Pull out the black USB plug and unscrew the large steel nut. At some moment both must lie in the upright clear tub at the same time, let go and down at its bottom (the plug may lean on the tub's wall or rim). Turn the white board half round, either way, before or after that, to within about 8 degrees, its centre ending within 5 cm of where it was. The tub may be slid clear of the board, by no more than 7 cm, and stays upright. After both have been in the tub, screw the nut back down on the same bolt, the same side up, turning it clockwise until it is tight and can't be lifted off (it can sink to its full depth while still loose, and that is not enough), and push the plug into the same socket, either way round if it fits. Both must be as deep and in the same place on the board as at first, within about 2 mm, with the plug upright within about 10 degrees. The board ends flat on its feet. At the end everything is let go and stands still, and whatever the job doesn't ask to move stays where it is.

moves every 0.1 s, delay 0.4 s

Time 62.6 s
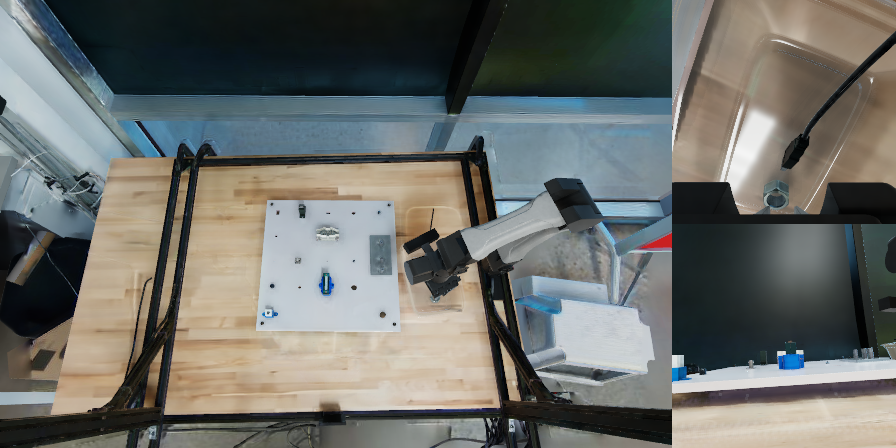C567 R563761313499600500589501546027

R495496499
R497497499
hold
hold
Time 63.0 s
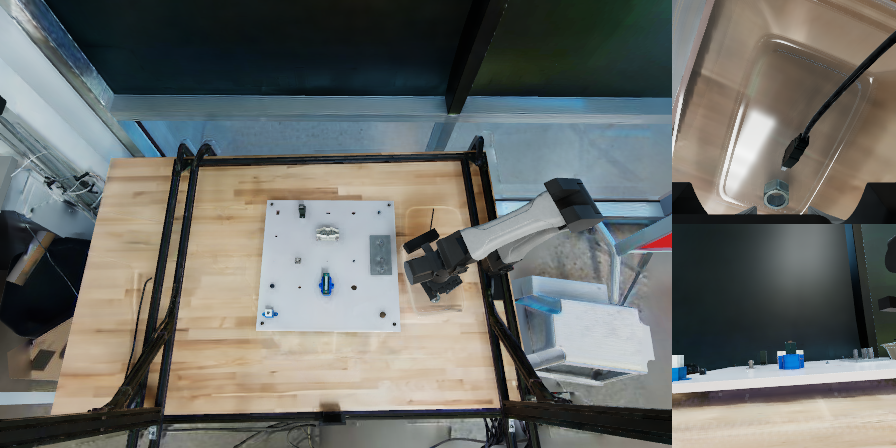C567 R563761313499600500589501546045

hold
hold
R502502499
R504504498
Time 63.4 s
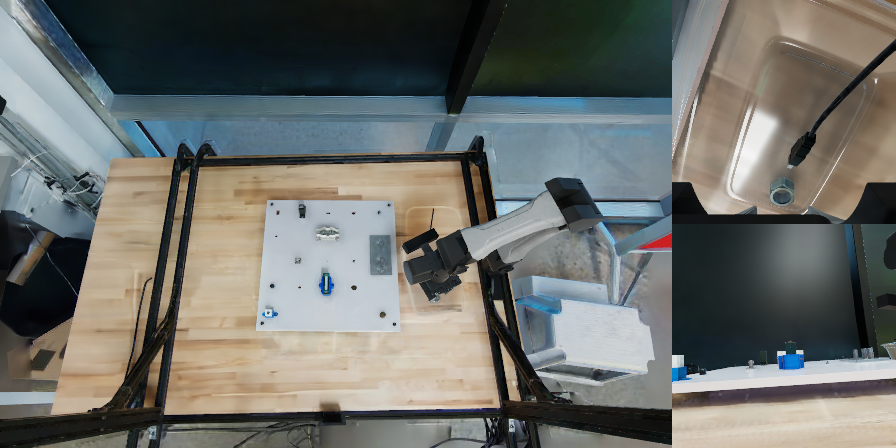C567 R562760313498600500589502546045

R504508498
R505510499
R505512501
R508515502500500497500
R509516502501500497500
R509516502501500497500
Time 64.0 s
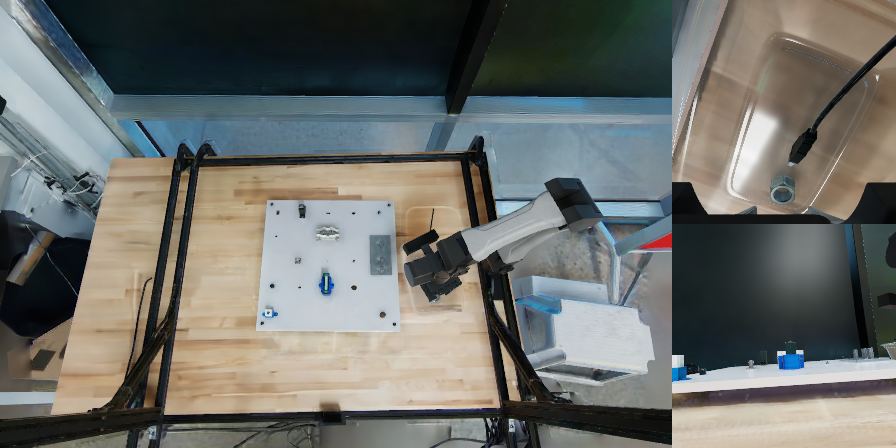C567 R562760312497600500588502547045

R509513503500500497500
R509510503500500497500
R508508503
R508508503
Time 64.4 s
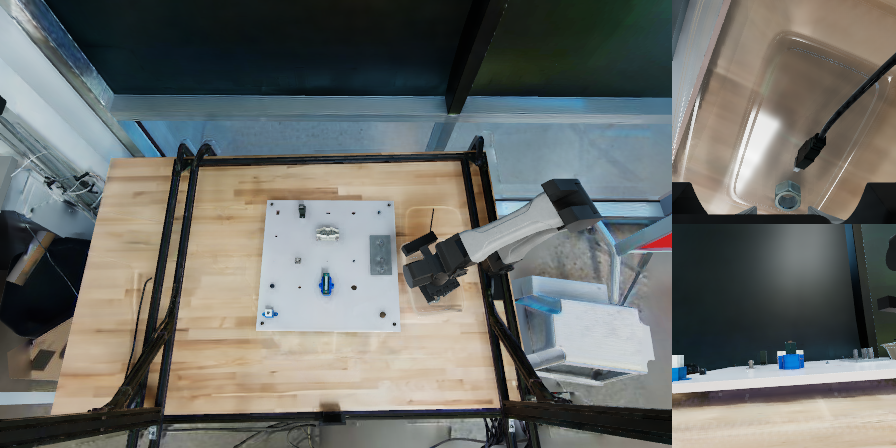C567 R561762311496600500588503546045

R508508503
R508508503
R507506502
R504503500
hold
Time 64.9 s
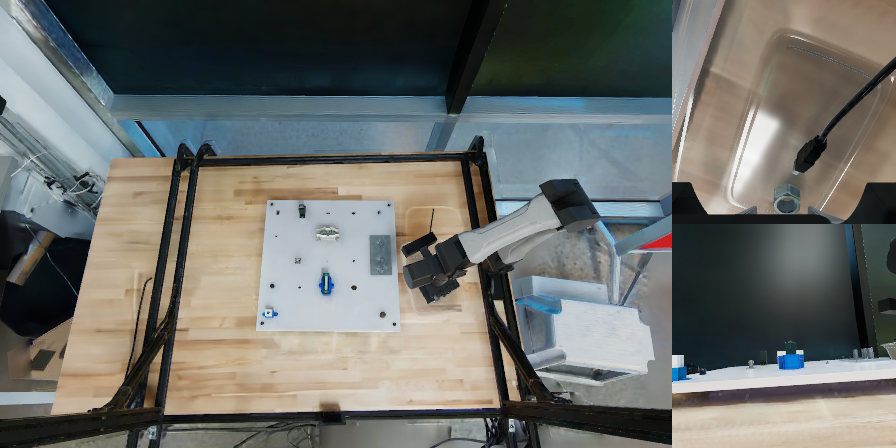C567 R562764311497600500588503547045

hold
hold
R500500500500500500460
R500500500500500500460
